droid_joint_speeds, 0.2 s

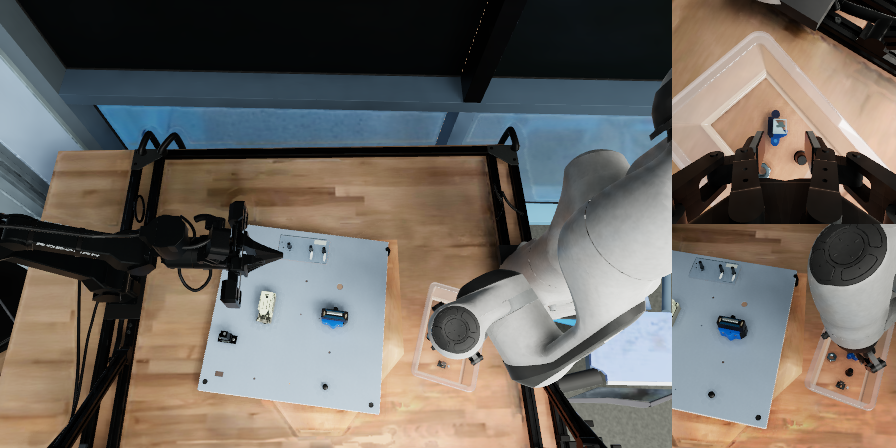R joints 0 -7 36 -173 11 150 128, 184 121 65, -26 -16 -95, -53 85 0, 37. Camera 450 305 1070, -1 -40 -92, -100 0 1

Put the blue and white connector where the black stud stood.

[-0.04, -0.05, -0.04, -0.02, 0.02, -0.08, 0.01, 0.57]
